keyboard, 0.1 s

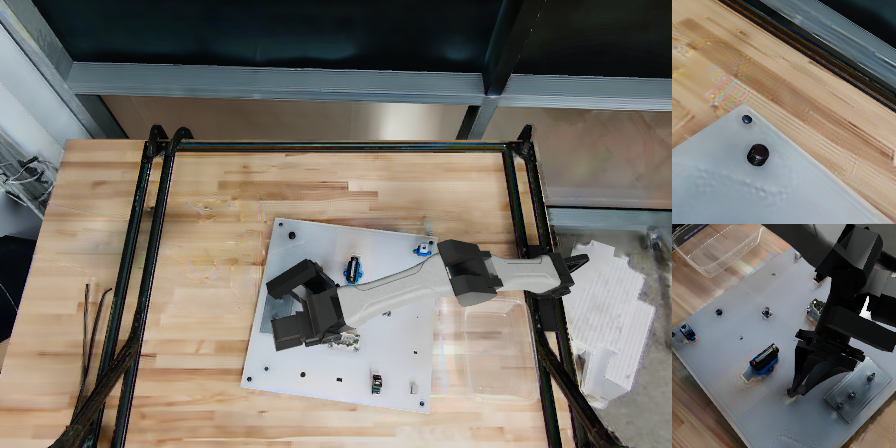R -45 973 333, -27 37 89, 83 -38 41, 13. Camera 1040, 0 91 41, 100 0 0

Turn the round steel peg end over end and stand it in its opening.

> x13
